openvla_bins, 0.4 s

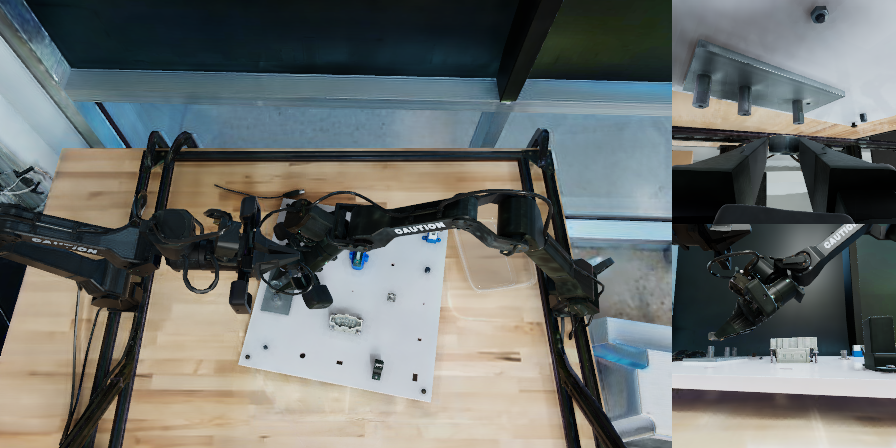R -114 121 990, -69 57 44, 41 81 -42, 24. Camera 1020, -1 -43 -90

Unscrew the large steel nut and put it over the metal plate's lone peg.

126 137 126 128 128 128 0
